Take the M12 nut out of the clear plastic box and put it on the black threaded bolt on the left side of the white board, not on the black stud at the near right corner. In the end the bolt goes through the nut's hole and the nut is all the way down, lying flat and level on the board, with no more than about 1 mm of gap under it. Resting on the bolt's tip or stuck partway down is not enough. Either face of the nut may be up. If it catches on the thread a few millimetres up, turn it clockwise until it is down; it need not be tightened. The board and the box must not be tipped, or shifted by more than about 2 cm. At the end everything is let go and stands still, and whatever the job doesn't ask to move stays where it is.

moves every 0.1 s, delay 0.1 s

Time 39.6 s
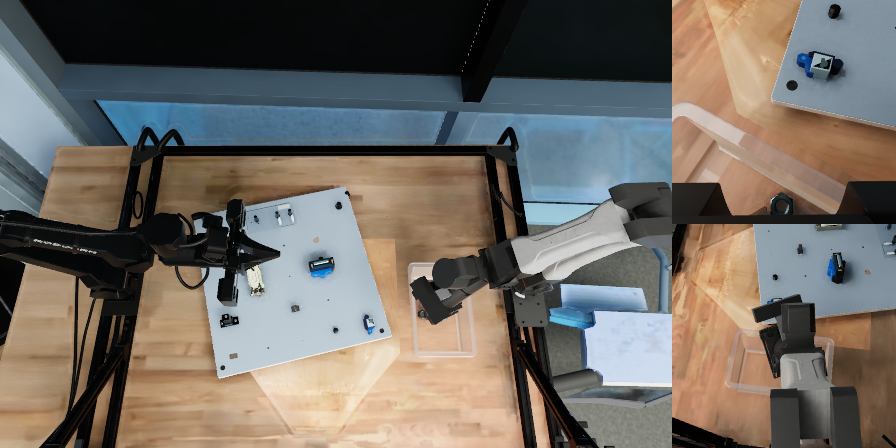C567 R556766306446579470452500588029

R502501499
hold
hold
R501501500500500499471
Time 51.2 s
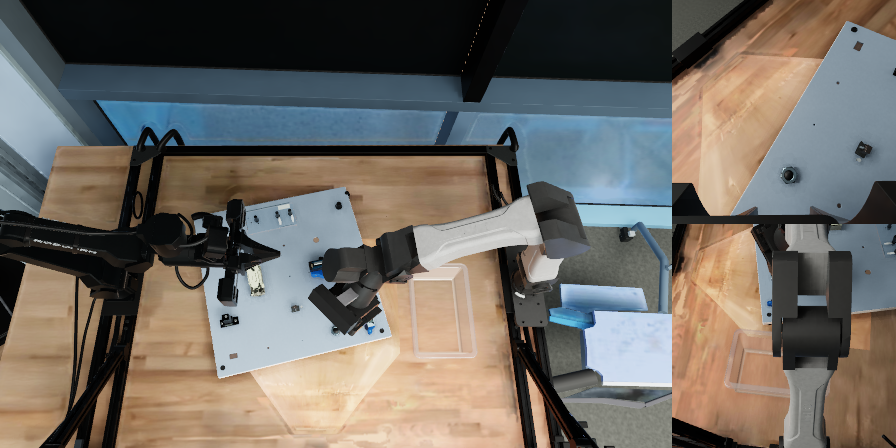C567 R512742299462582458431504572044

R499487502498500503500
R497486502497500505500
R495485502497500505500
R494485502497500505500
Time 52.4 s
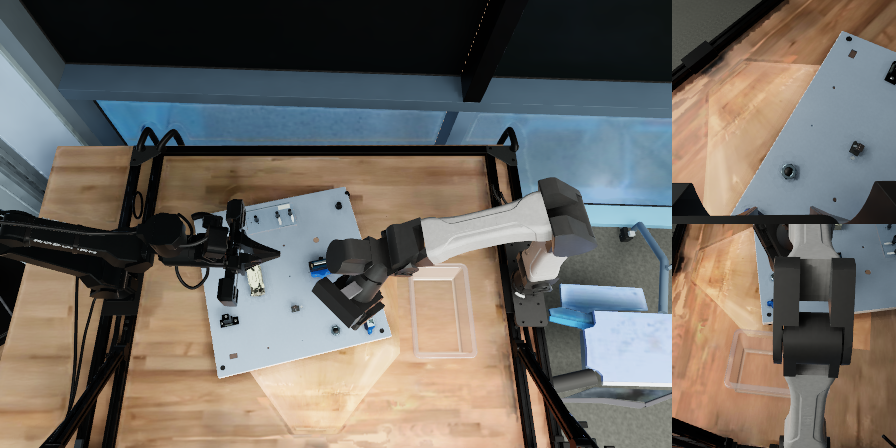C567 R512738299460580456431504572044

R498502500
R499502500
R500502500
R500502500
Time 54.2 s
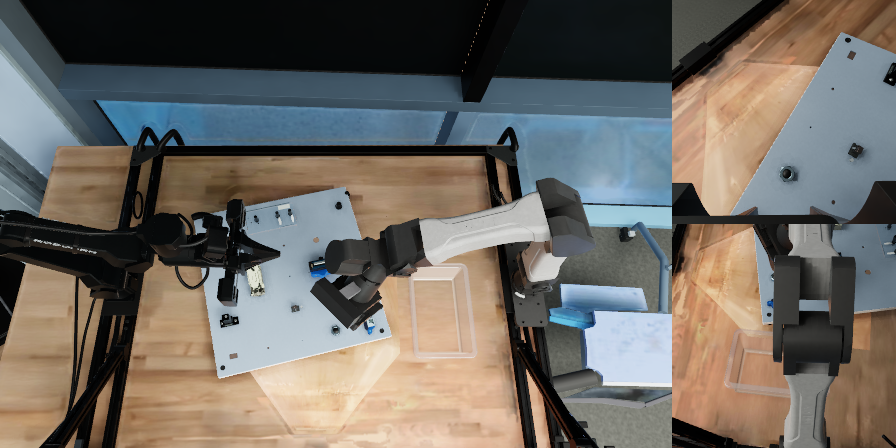C567 R511738299460580456431504572044

done
